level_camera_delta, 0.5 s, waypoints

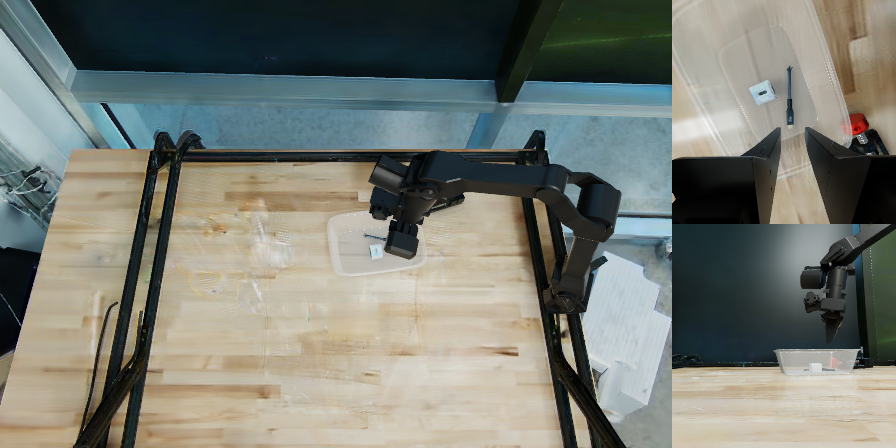R 132 958 439, -16 99 3, 25 1 97, 22. Camera 1049, 0 91 42, 100 0 0

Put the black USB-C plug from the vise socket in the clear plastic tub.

done
